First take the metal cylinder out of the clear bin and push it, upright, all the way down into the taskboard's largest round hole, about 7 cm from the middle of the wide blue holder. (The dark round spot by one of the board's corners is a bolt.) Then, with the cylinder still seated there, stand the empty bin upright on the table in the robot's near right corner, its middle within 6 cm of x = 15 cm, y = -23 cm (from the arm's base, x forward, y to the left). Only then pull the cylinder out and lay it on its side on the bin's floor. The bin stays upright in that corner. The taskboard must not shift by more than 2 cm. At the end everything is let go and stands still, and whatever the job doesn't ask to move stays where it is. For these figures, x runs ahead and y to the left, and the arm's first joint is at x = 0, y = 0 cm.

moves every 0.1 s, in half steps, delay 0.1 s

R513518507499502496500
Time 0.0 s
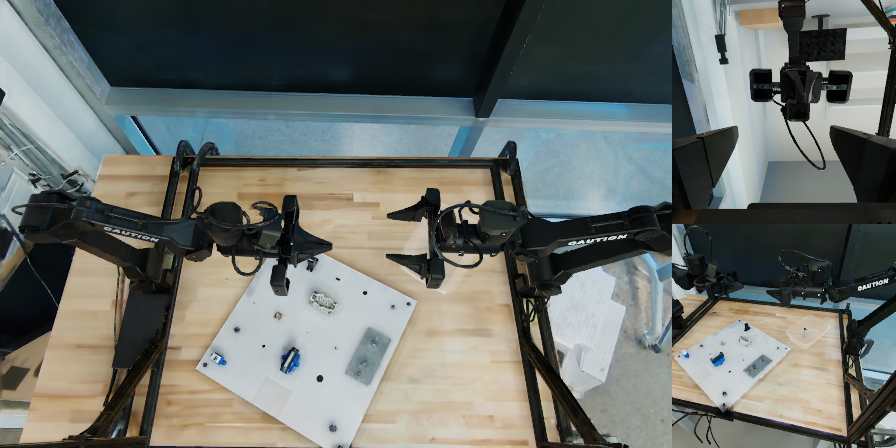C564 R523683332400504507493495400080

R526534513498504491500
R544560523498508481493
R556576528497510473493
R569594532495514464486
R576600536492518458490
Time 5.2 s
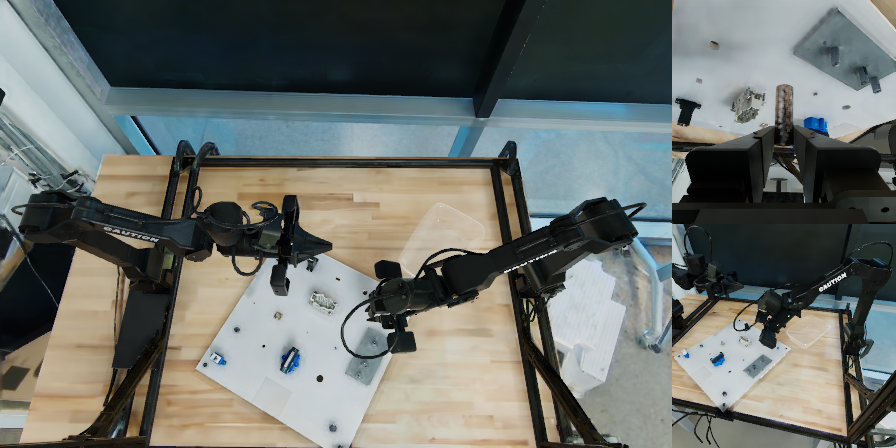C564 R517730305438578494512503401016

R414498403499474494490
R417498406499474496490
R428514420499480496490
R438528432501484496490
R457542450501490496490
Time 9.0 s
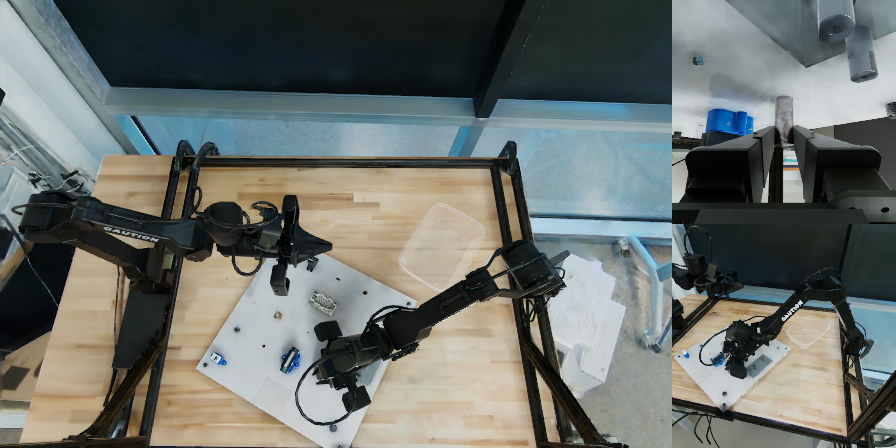C564 R488747274432568472539501408016

R500514498
R502514500
R502512500
R502512500
R500514500
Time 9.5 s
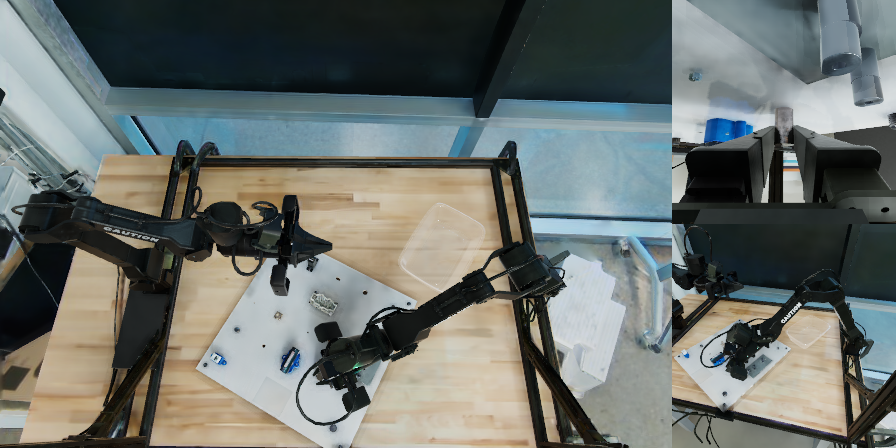C564 R488750274432568472539501408016

R502516500
R500506502
hold
hold
hold
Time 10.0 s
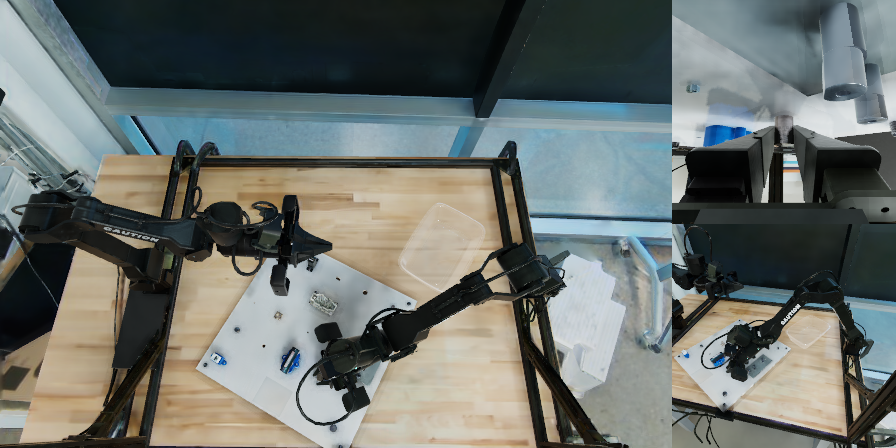C564 R488751274432568472539501408016

hold
hold
R500502500500500500524
R502504500500500500524
R500502500500500500520
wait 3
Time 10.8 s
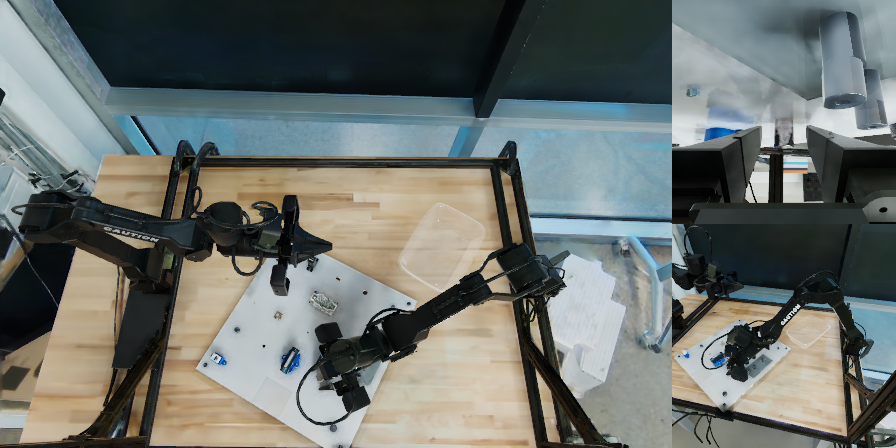C564 R489752274432568472539501408039

hold
R509478504
R521456508
R537428520501496494500
R547412530504490489500
R560432567508484481500
R569456593511478476500
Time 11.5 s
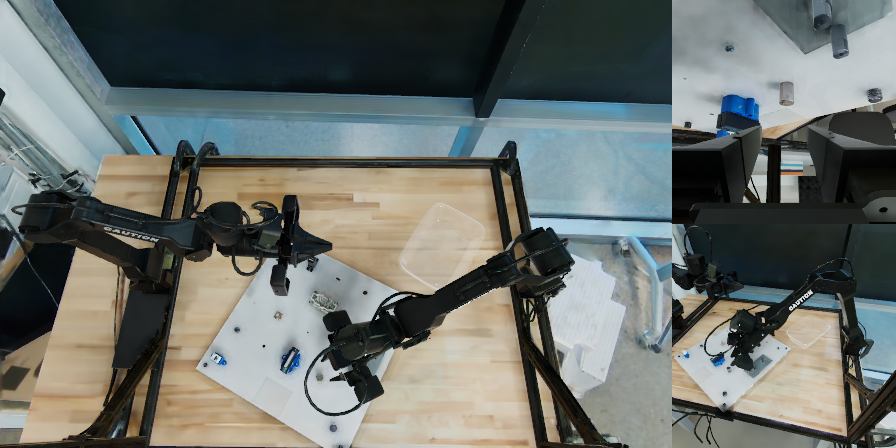C564 R495739277436571471542500409039

R573486615512474470500
R572498619515472468500
R570502620515472466500
R570502620515470464500
R570500620513470464500
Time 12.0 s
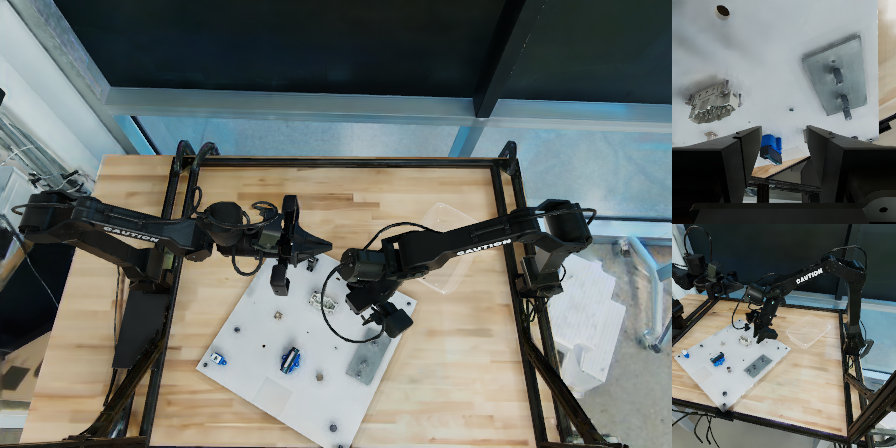C564 R514733308467589468562494421039

R571502623514470462500
R569500622513470464500
R569500622515470464500
R568500620513472466500
R568498618512474470500
